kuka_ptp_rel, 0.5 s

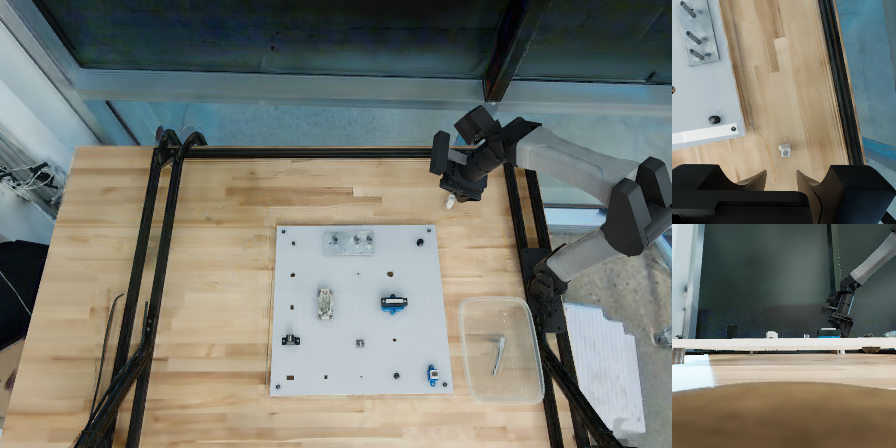R joints -52 86 60 -48 -12 -40, 177 -217 85, 32 -7 -94, -19 -98 1, 44. Camera 485 283 1040, -1 -40 -92, -100 0 1

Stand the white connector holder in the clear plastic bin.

PTP_REL {A1 -0.16, A2 0.98, A3 -1.26, A4 1.30, A5 -0.09, A6 -0.55}
GRIP(43.7)
